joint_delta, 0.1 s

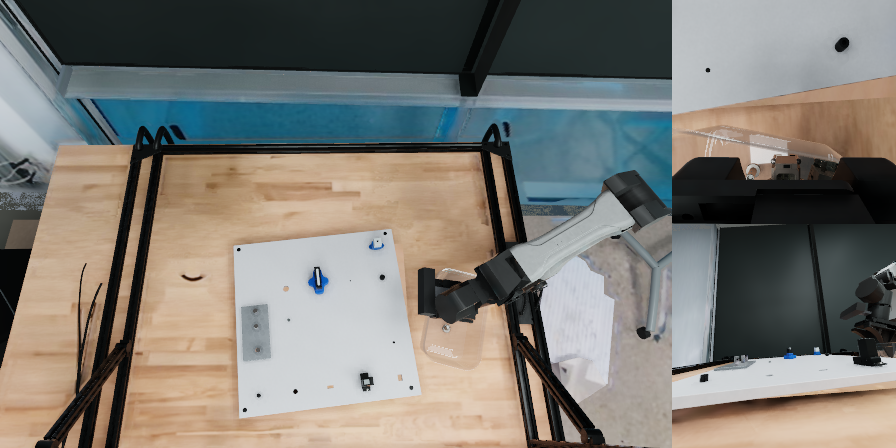R joints 26 66 34 -42 11 29, 165 68 33, 31 -6 -95, -7 -100 4, 30. Camera 446 308 1057, -2 -40 -92, -100 1 1

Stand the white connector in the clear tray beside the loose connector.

R499490494516495505489
